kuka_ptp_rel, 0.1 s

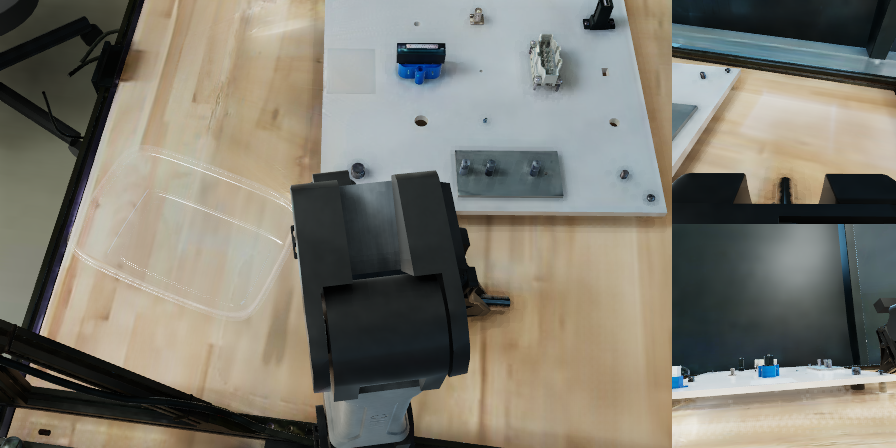R joints 15 85 25 -35 69 94, 188 -97 15, 21 -91 -36, -97 -24 4, 13. Camera -192 1 843, 48 7 -87, 14 -99 0

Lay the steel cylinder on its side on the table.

PTP_REL {A1 -0.03, A2 0.85, A3 -0.29, A4 1.10, A5 0.09, A6 -0.14}
GRIP(0.0)
